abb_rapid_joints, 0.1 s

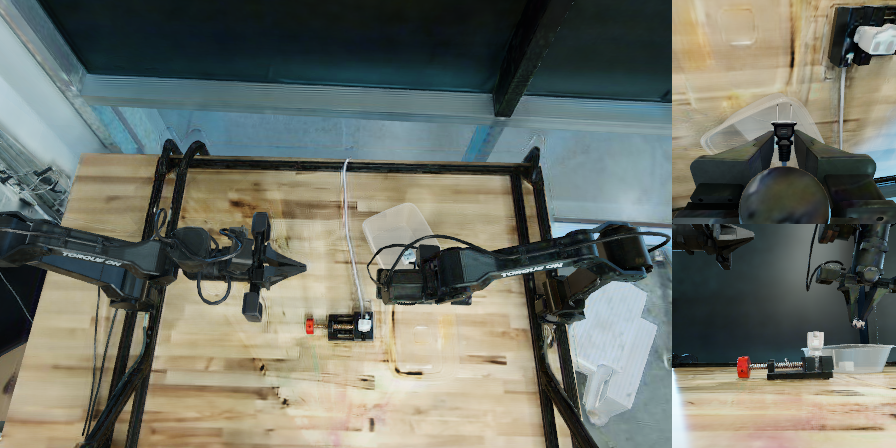R joints 5 94 68 -57 14 95, 318 -12 118, 14 -23 -96, 99 0 14, 18. Camera 473 269 1082, 1 -40 -91, -100 -3 0
MoveAbsJ [5.2,94.4,68.3,-56.9,14.2,95.4], vmax, fine, tool0;
g_MoveTo 18.4;

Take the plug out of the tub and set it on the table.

MoveAbsJ [15.4,94.1,66.5,-56.9,21.9,101.5], vmax, fine, tool0;
g_MoveTo 0.0;
